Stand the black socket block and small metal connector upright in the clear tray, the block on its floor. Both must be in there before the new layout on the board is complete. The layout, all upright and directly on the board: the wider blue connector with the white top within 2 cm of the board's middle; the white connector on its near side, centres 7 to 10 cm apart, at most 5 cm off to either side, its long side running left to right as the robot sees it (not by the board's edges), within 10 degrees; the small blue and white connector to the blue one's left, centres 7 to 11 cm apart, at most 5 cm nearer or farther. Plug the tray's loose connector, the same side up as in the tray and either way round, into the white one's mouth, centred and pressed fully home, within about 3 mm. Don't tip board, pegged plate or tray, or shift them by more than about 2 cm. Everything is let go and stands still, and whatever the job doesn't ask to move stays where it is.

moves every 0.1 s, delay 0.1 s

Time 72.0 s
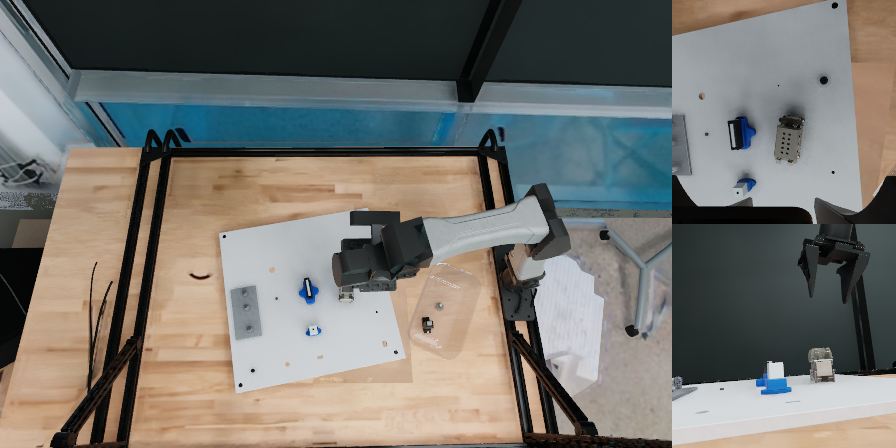C567 R515728311477593528597522508055

hold
hold
hold
hold
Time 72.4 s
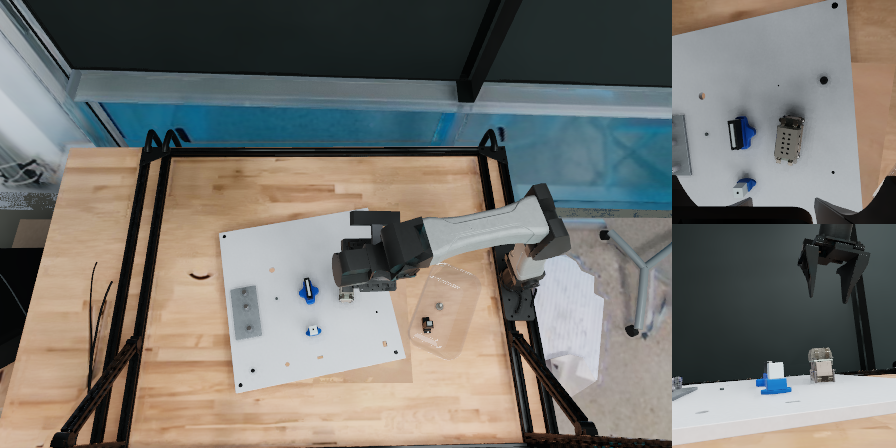C567 R515728311477593528597522508055

done
